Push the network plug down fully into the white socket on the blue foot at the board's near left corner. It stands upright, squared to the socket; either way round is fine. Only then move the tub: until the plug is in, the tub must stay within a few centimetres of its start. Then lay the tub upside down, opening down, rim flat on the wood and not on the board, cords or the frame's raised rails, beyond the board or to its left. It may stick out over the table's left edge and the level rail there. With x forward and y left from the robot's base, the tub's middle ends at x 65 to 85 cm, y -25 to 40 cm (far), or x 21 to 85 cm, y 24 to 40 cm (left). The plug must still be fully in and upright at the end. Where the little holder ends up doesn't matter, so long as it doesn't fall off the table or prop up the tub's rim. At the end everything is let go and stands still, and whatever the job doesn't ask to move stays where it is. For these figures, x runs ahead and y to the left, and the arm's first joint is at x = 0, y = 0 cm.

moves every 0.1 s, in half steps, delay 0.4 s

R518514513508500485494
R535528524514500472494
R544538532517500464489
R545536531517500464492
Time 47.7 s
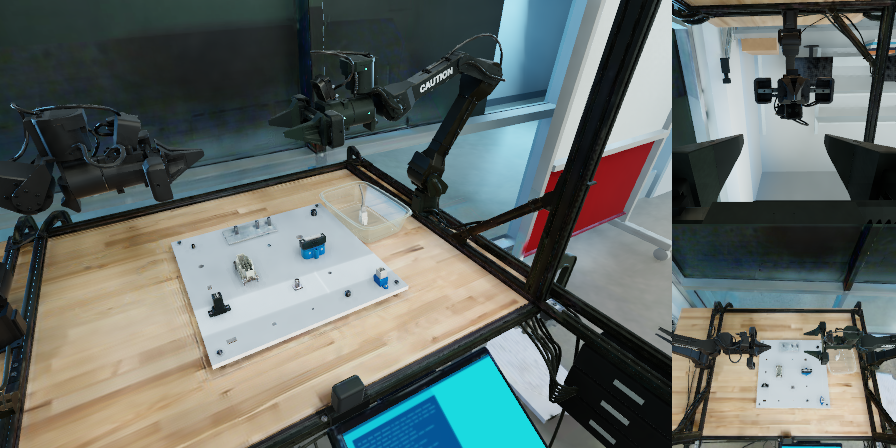C532 R473562432411507455545498411080

R544538532518500465489
R545538531518500465493
R545538531518500465490
R545538531517500464493
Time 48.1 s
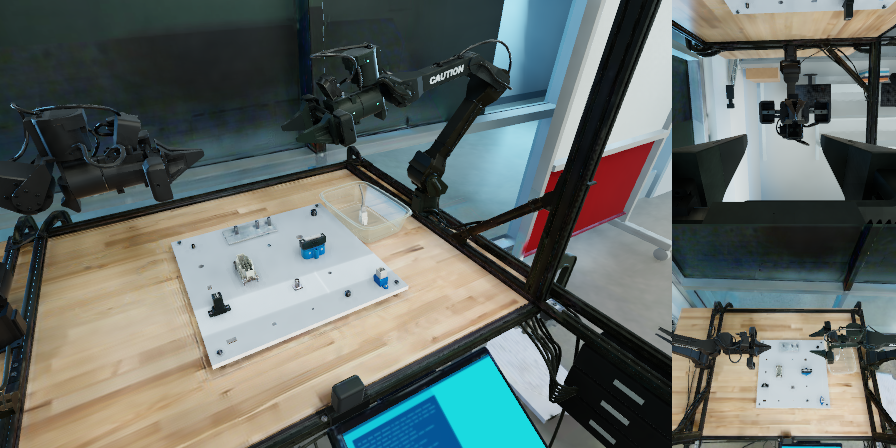C532 R481568438415531457544498410069

R544538532517500464490
R542538531518500465493
R544540529518500465491
R544540529517500464494
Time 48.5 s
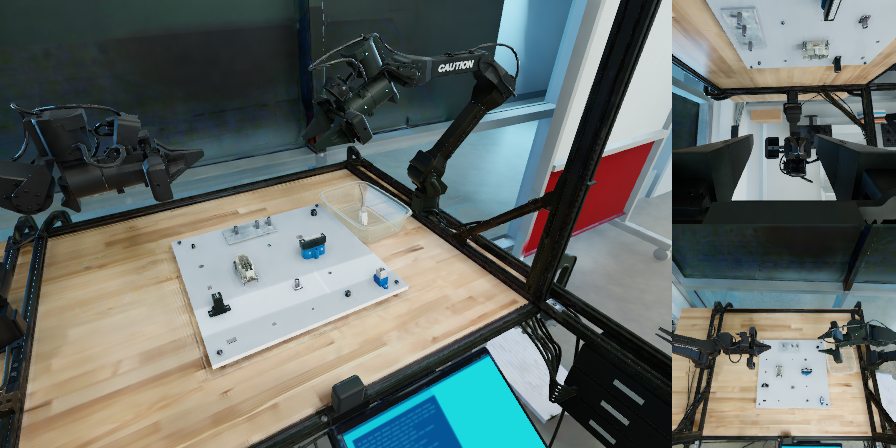C532 R491575444425555463543498410057

R542540531517500464492
R542542531518500465494
R541542529518500465493
R539542528518500465495
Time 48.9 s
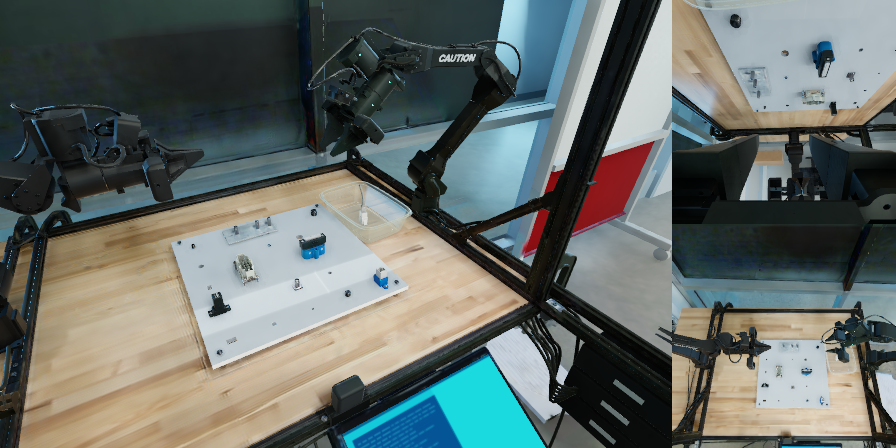C532 R500582451441576471543498410047

R539544528517500464494
R541544526517500464500
R537542525517500467495
R529538519514498472500
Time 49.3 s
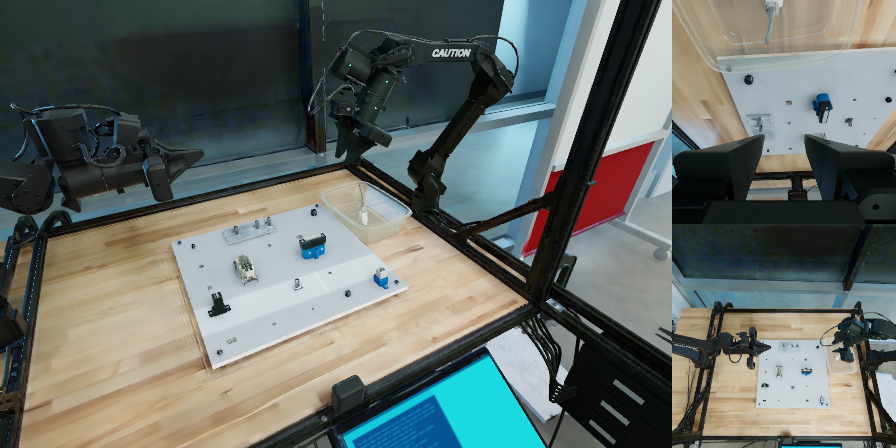C532 R508590457462590481543499410039

R525532517510500477500
R515518508506500487500
R510514507504500490500
R510516507504500490500
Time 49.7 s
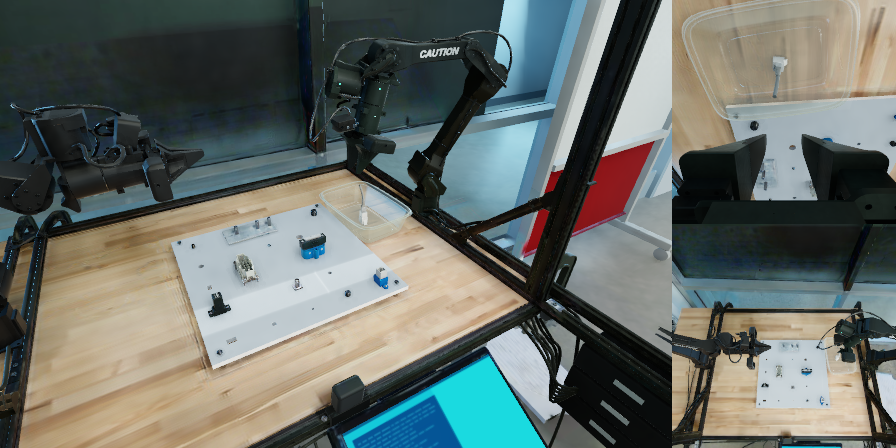C532 R515598462483598491543500410033

R512518508505500488500
R510516507507500490500
R507512507505500491500
R509512505504500493500
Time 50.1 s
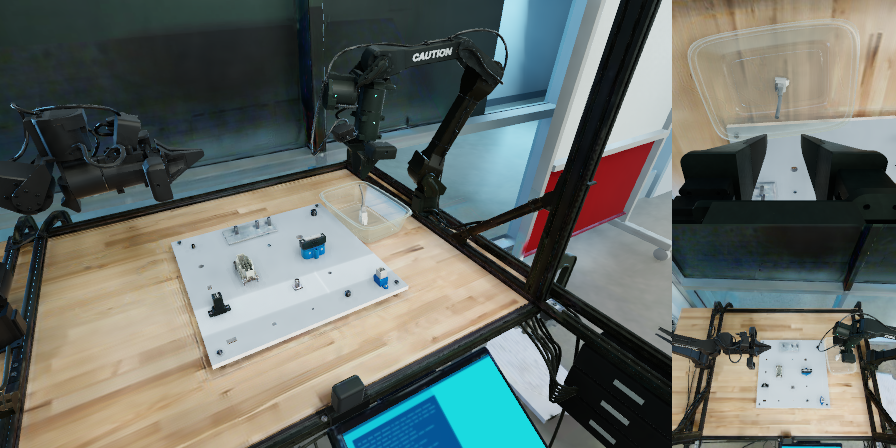C532 R518601463491599495542499409033

R509512505504500493500
R509512505504500493500
R506508503503500494500
R504504501
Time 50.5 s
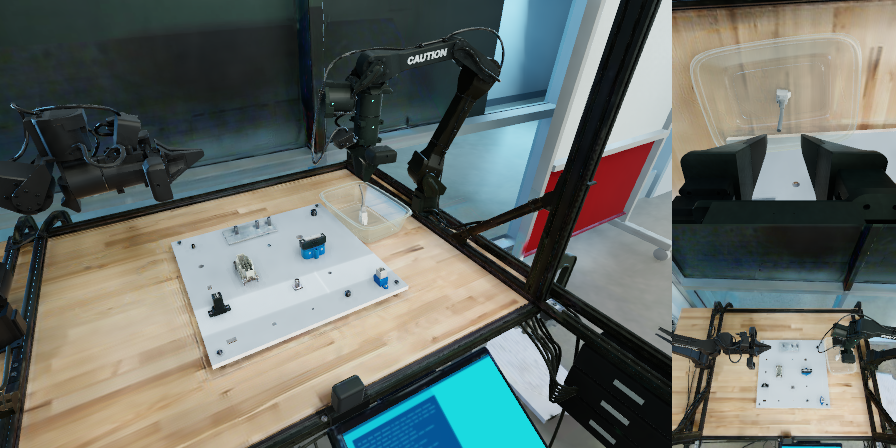C532 R519603464497600498543499410033

hold
hold
hold
R500532503501500499494
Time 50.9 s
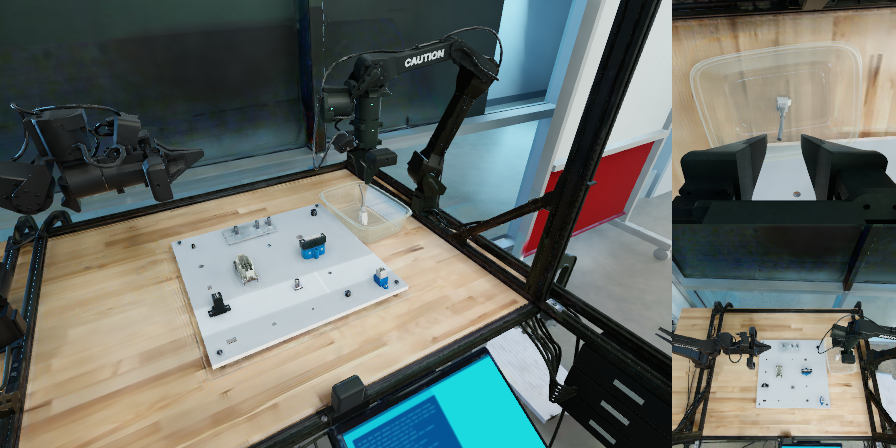C532 R520604465500600499543499410033

R502556507501502499494
R500554506
R500542503503500500495
R500536500503500500495
R500532500
R499526499
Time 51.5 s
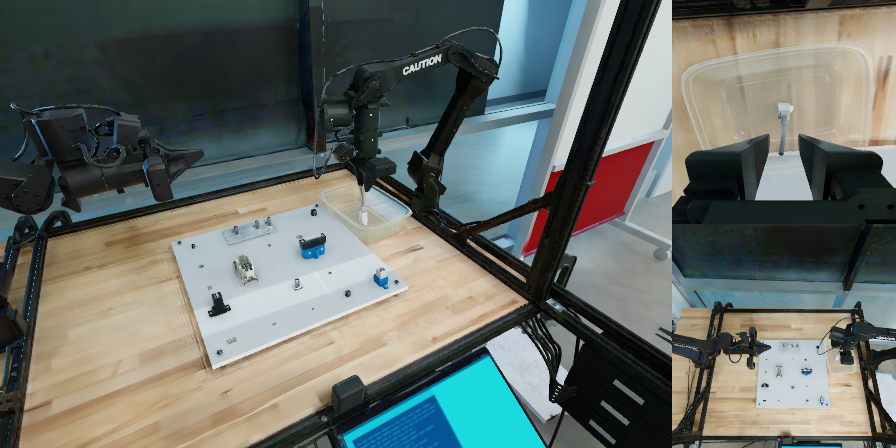C532 R521612466501600500542500409028

R500522500
R500516500
R499512499
R500510500
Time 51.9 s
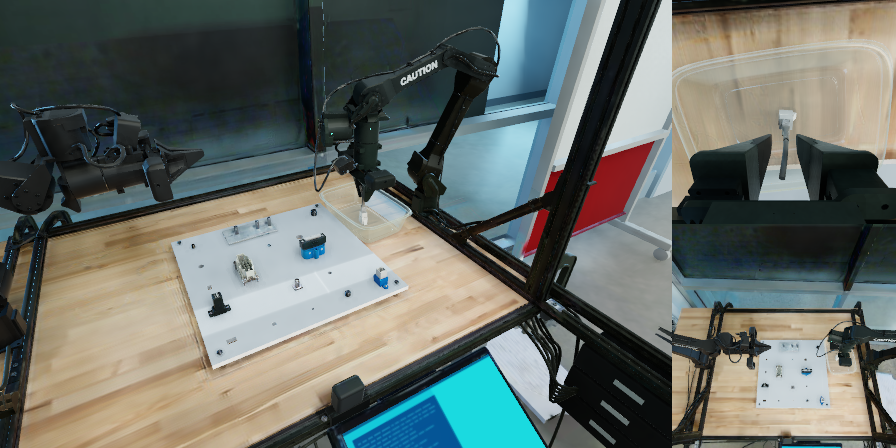C532 R521619466501600501542501409024

R500512500
R500514500
R500512500
R500506500500500500477
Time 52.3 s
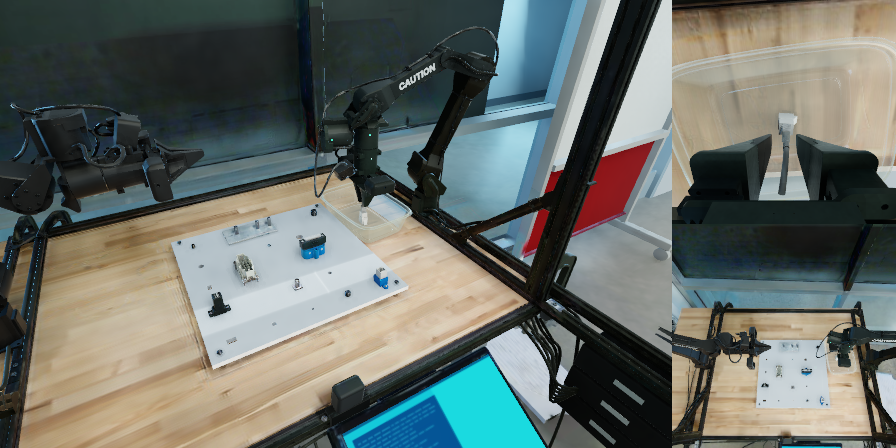C532 R521621466501600501542501409024

R500502500500500500477
R500500500500500500488
R499500499500500500493
R500502500500500500493
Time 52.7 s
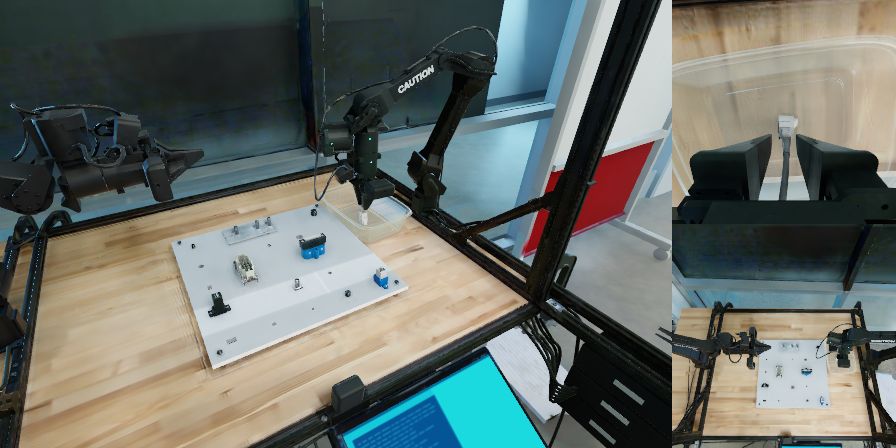C532 R521623466501600501542501409012

R500500500500500500493
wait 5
R500484500
R500468500
R501442482497498500493
R503424464496498502493
R503440443493498505493
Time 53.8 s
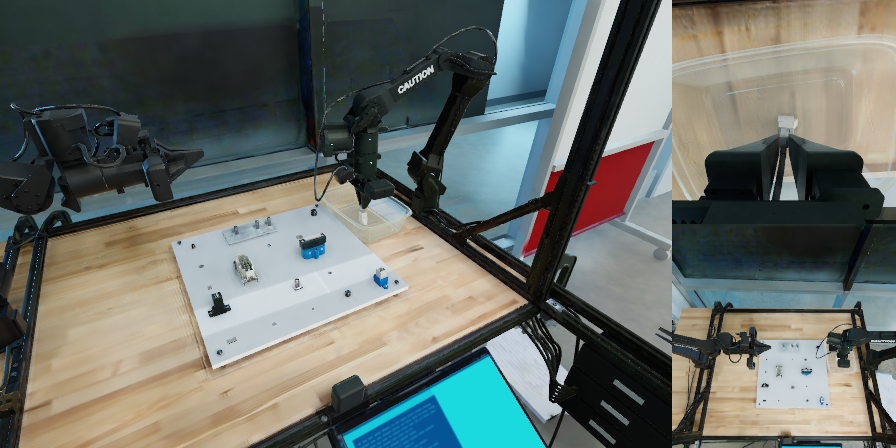C532 R520623466500600501542501409008

R504464433490498505493
R504478428492498503493
R502486453
R503494452494500503493
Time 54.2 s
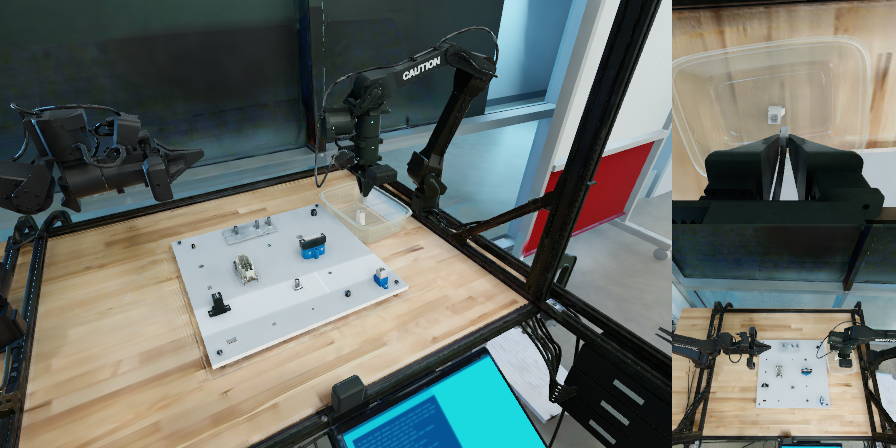C532 R521610460499600499543499410008

R503498440492498503493
R504496425490498505493
R502498450494498503493
R502498450493498505493
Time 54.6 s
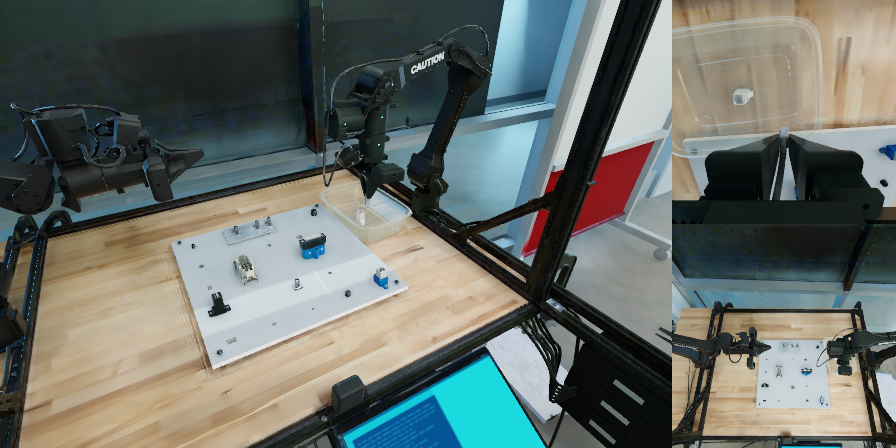C532 R522608448497600495544497410008

R502500439492498503493
R504498425490498505493
R502498450494498503493
R502500450493498502493
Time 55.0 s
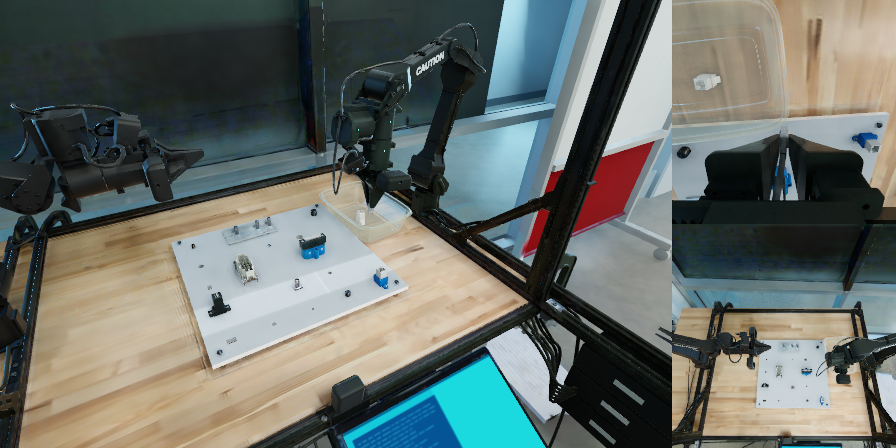C532 R522607436495599490546493411008

R503500438492498503493
R505498423490498505493
R502500450494498503493
R502506456494498503493
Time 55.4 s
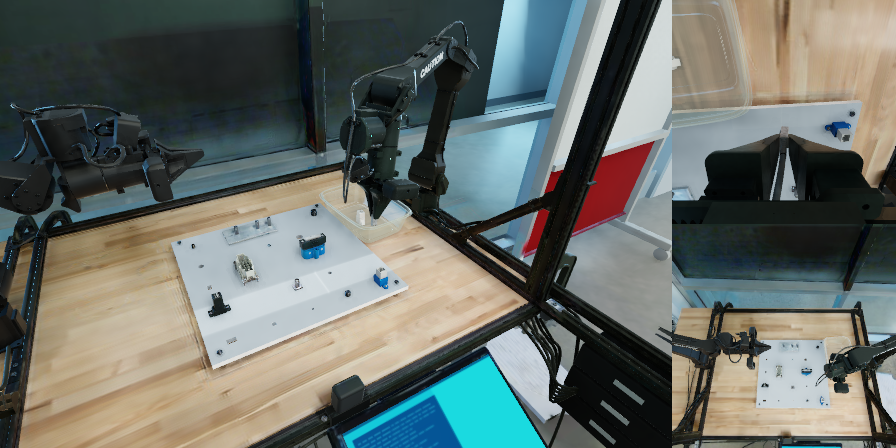C532 R523607425493599484547490412008

R502510453494498503493
R502508448494498503493
R501506460496500502493
R503506470496500502493
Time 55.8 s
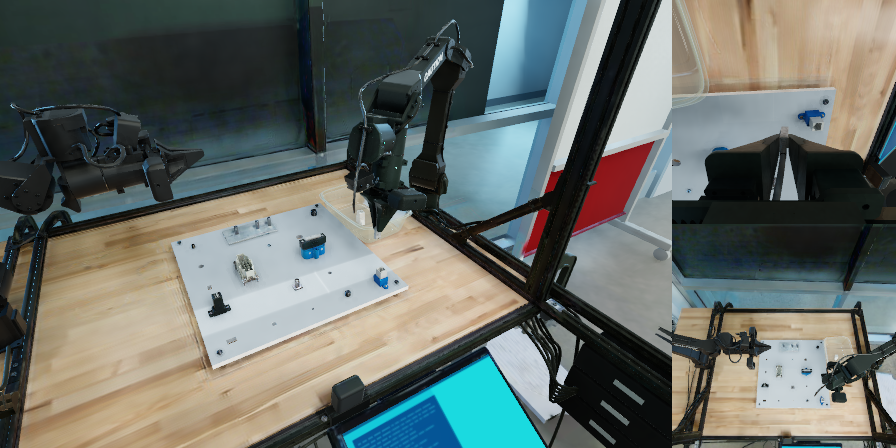C532 R524608413491597479549486414008

R502510477
R501510482
R499510486
R501508487
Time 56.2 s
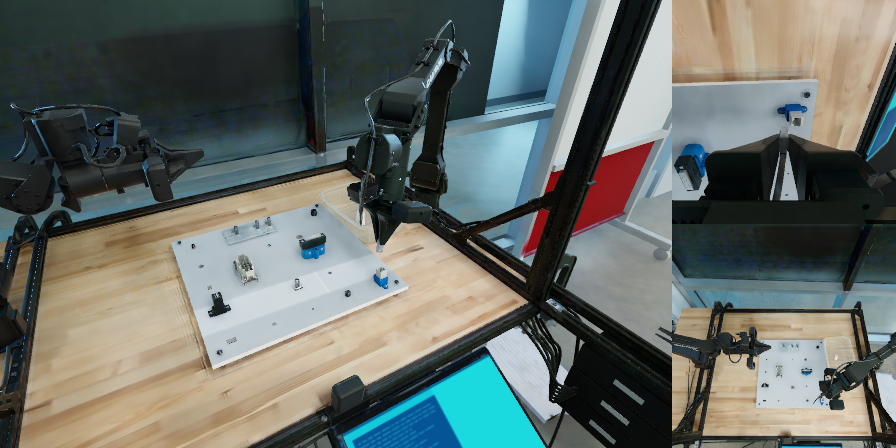C532 R525609404490596476549484415008

R501508490
R501508490
R501508490
R501506490499498501493
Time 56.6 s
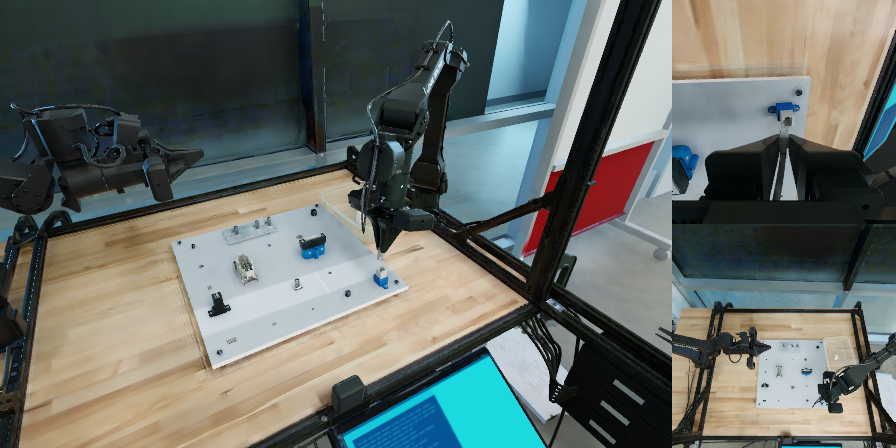C532 R525611401490596476549484415008

R500504494
hold
hold
hold
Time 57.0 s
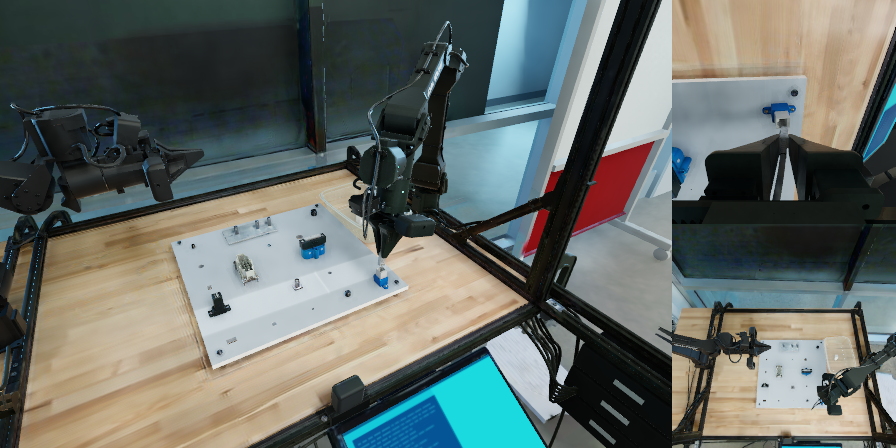C532 R525613399489596475550483415008

R500506500
R500510500
R501514501
R500514500
R502512504
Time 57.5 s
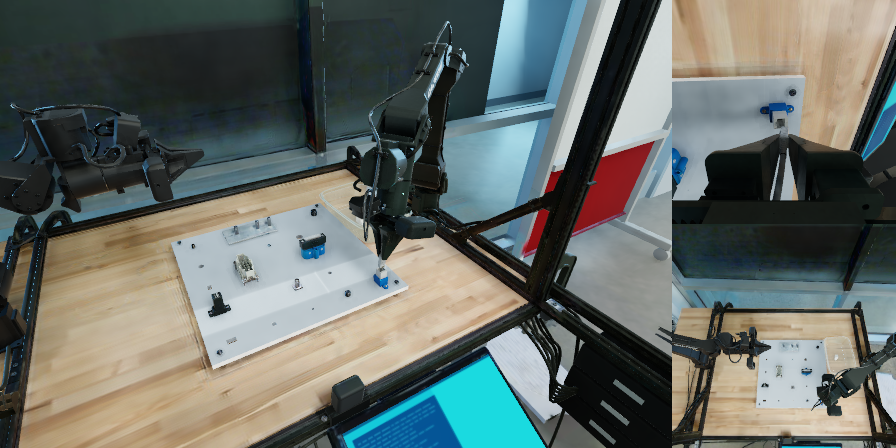C532 R525613399489596475550483415008

R503508508
R506508511
R506506514
R503504508517502494493
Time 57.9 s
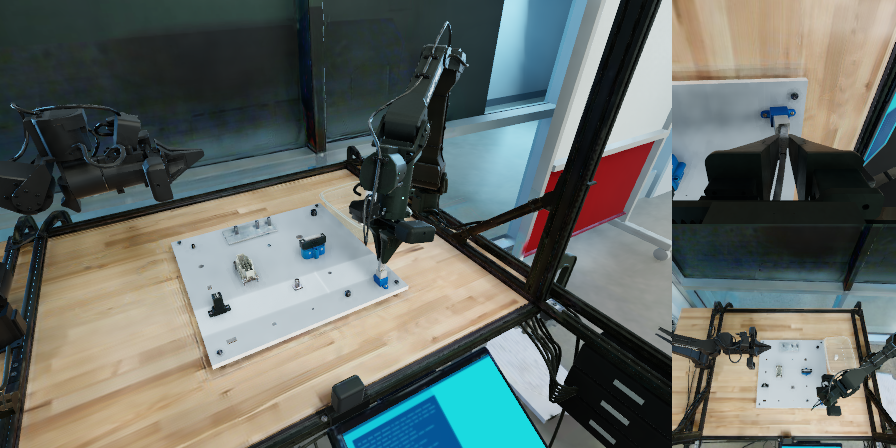C532 R525615399489596474550483415008

R503504503529504492493
R500500497536504493493
R500502497538502491493
R498502496531500493493
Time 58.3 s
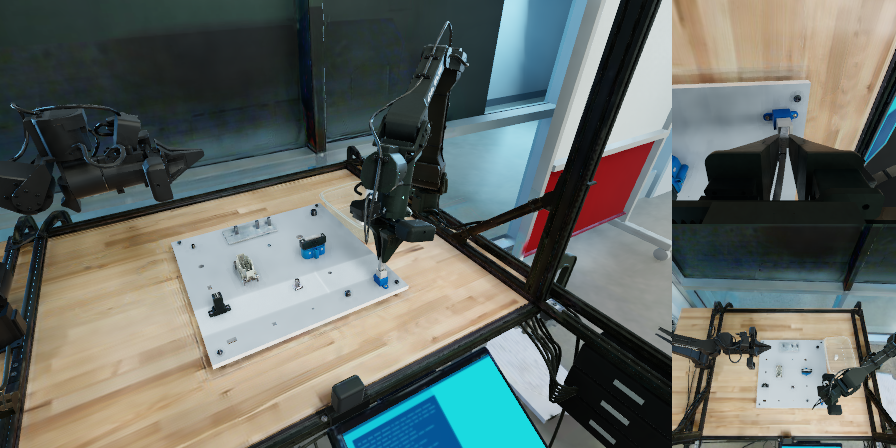C532 R525616400490597477550485415008

R500504494522500496493
R500504497511500497493
R498502496
hold
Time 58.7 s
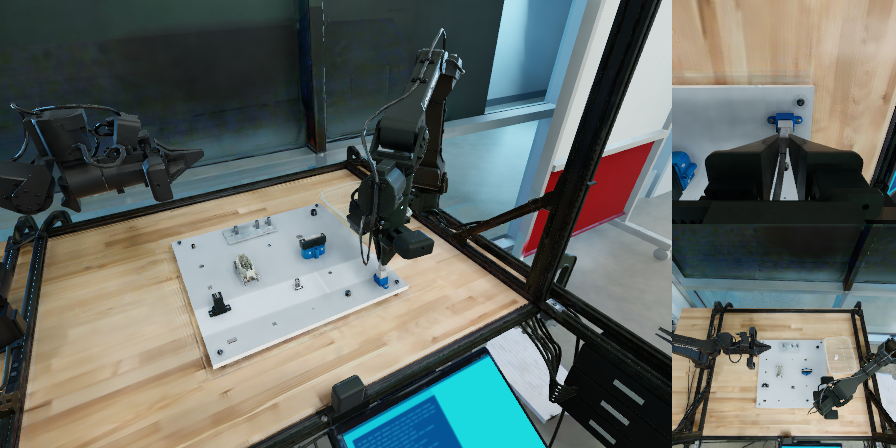C532 R525616399495600501548503412008

hold
hold
hold
R500506500
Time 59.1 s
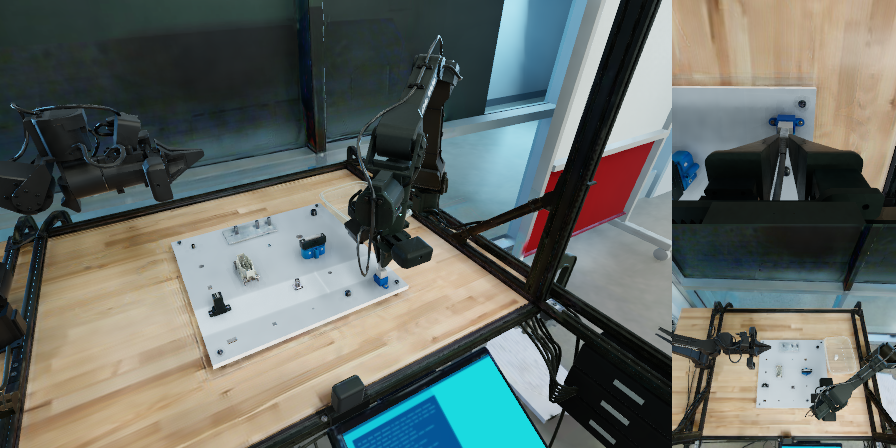C532 R525617399497600506548507412008

R500512500
R500510500
R500508500
R500510500
R499510501
R499502501
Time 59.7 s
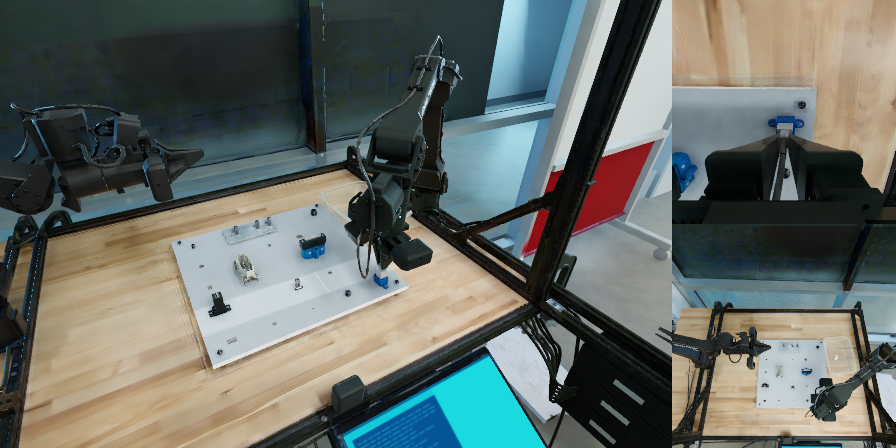C532 R525618399497600506548507412008

R499498501
R500498500501500501525
R500498500501500501525
R501500501500500500520
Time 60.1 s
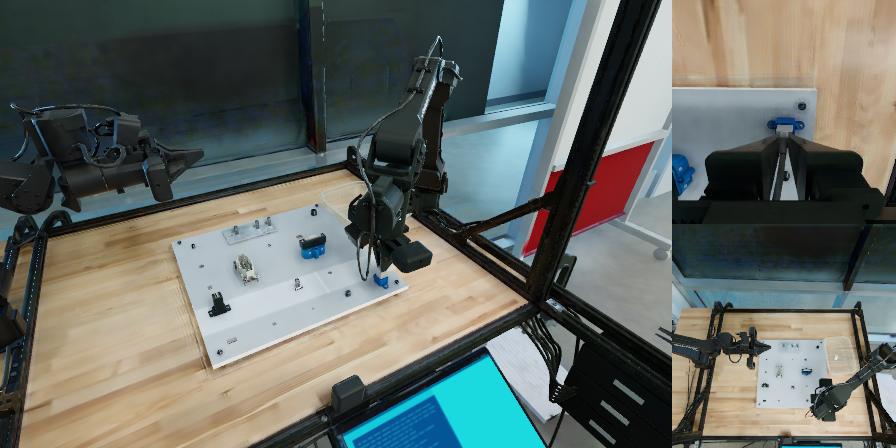C532 R525619399497600506548507413008

hold
hold
hold
hold
hold
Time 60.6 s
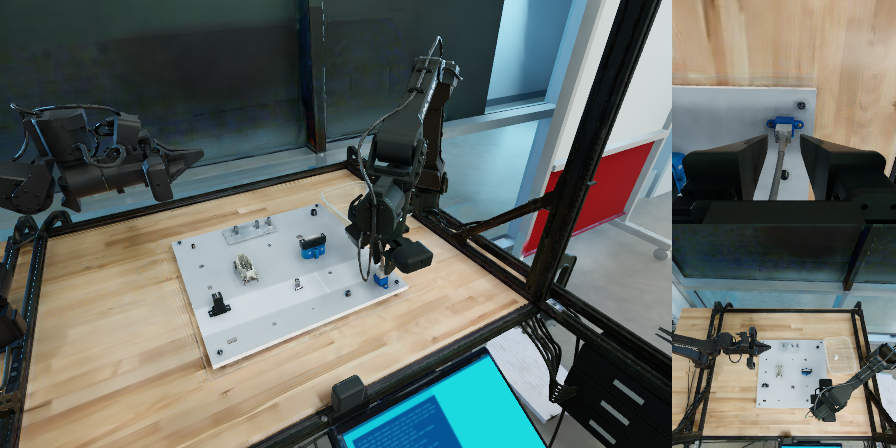C532 R525619399496600506548508413032

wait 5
R509480505500500500505
R522462512500500500505
R539458522499500501505
R551464530
R545474528
R530484544506500503500
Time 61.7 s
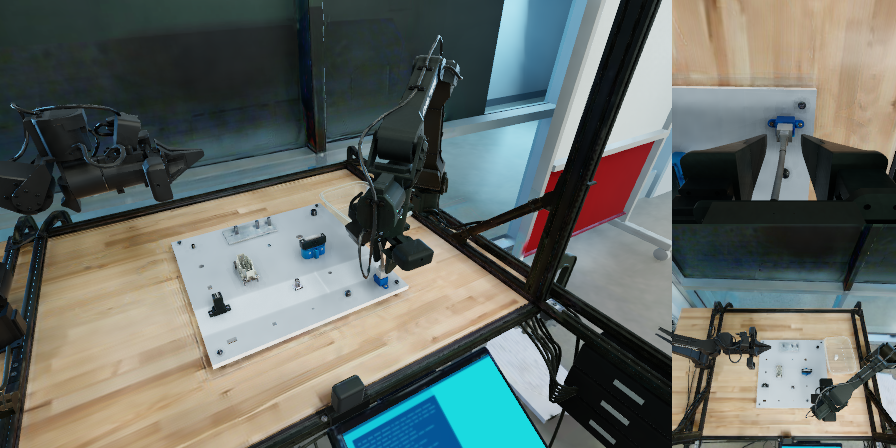C532 R527615400496600506548508413036

R524492565513498504500
R520496561512498505500
R508498562515498508500
R499500569516496509500
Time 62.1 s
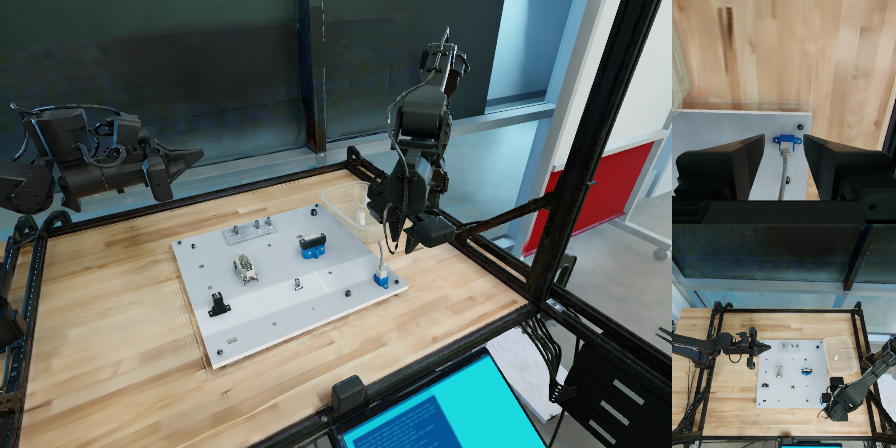C532 R535609406495600507548508413038

R495500571517496511500
R498506571516498509500
R500514565515498508500
R500514557512498505500
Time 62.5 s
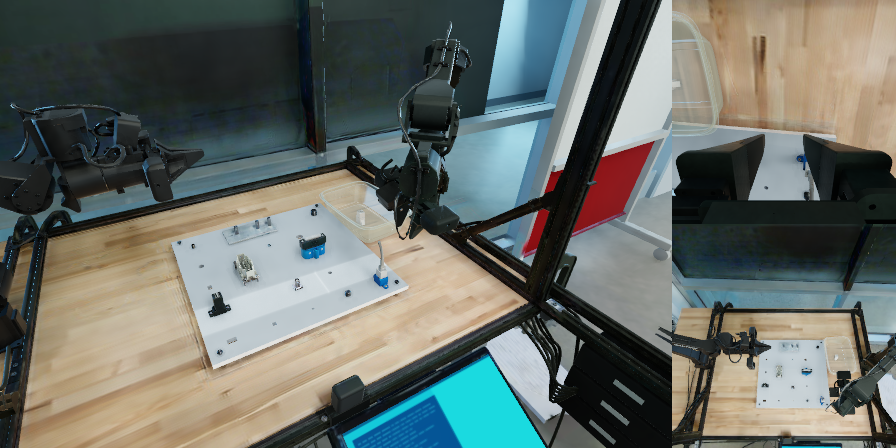C532 R538609420490598516549519415038

R500508533506498503500
R498510526506498503500
R500514524
R498516526506498503500
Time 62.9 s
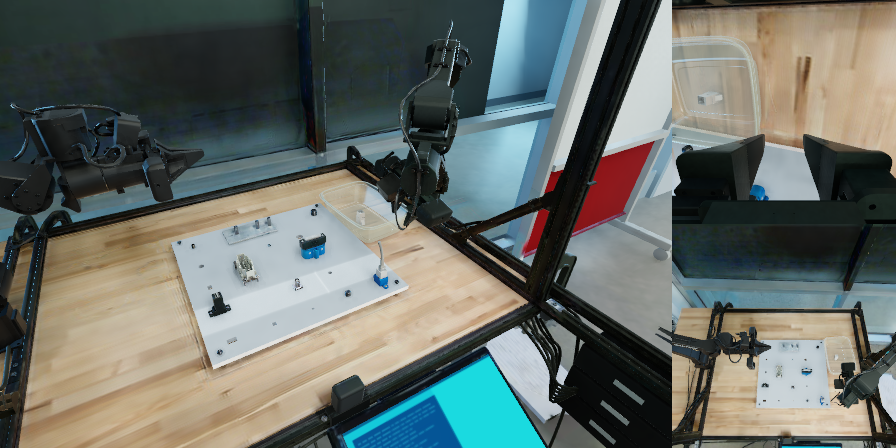C532 R537610433485595526549530418038

R499514518
R499512516
R499508513501500501500
R499506513
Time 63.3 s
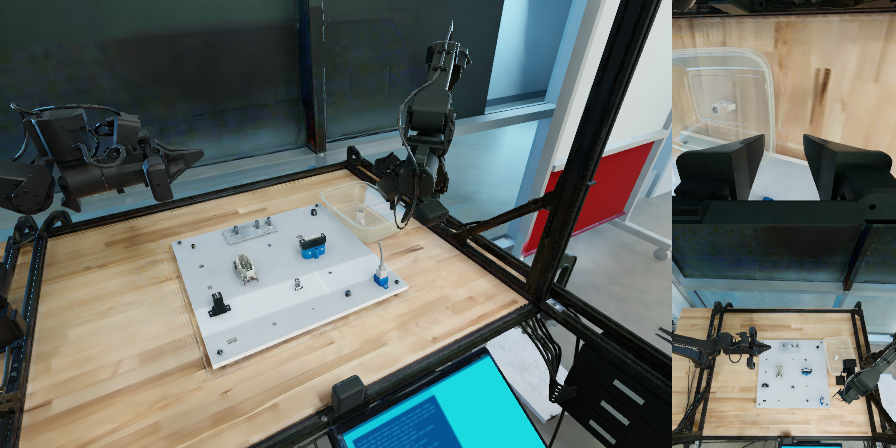C532 R537613438483594529550533420038

R499506510503500503500
R499506510
R499506510
R499504507
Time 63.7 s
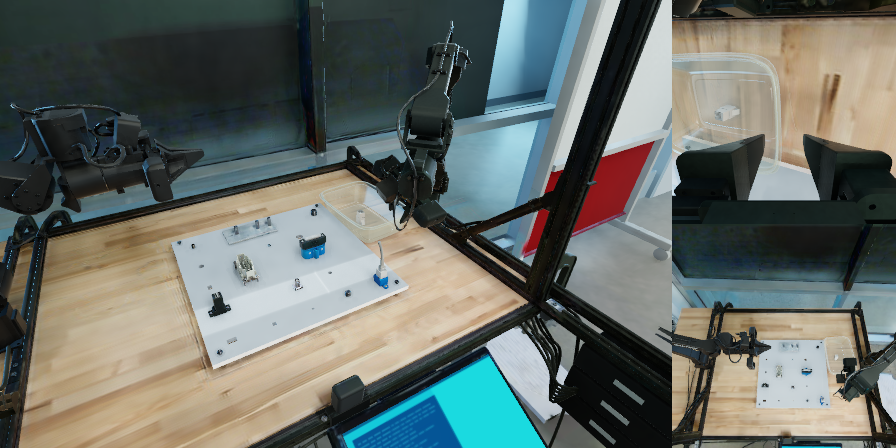C532 R537615441482594530550535420038

hold
hold
hold
hold
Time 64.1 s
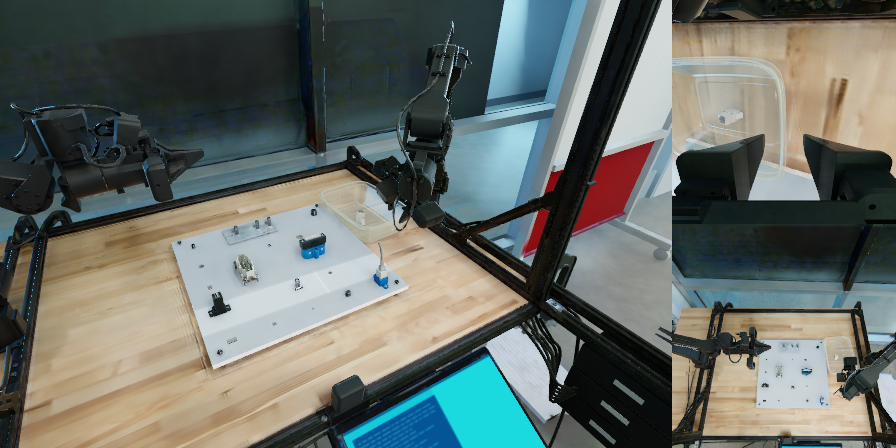C532 R537616443482593531549536421038

R496520504501498501489
R492534506500498500489
R490538508500498500492
R493530507
R495524506
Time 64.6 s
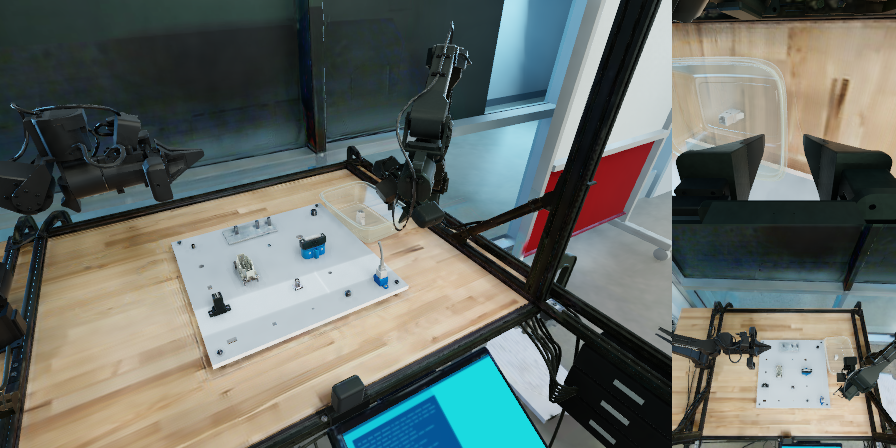C532 R537617443481593531549536421034

R497514503499500501500
R497512503499500501493
R499512504500500500493
R497512506
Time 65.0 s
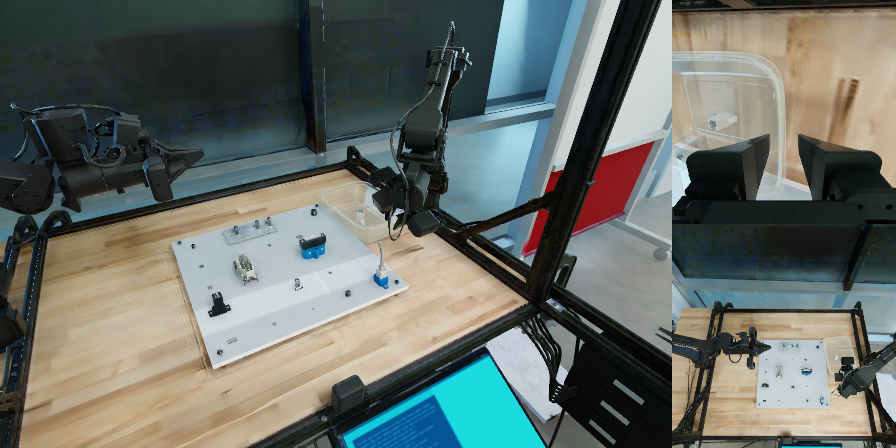C532 R535623444481593530550536421027

R499512504
R497512503
R499512504
R499508504
